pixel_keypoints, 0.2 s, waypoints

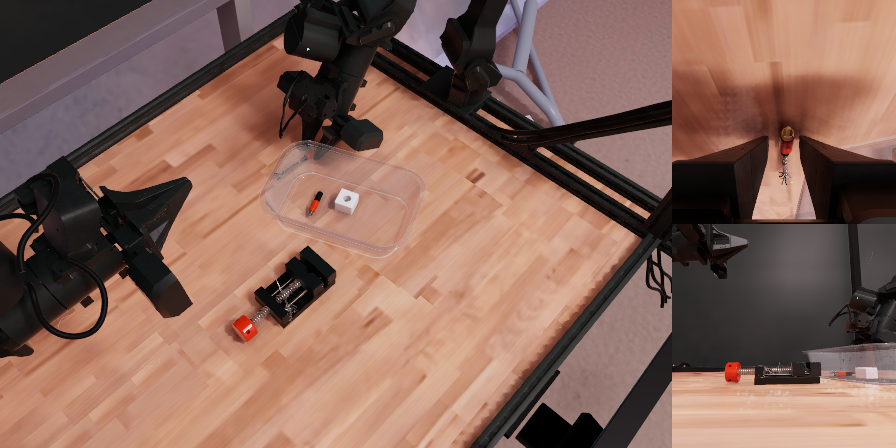R -36 -121 947, -38 76 53, 68 61 -41, 23. Camera 735, 0 -55 -83

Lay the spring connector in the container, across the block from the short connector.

R506289500474382495482393505
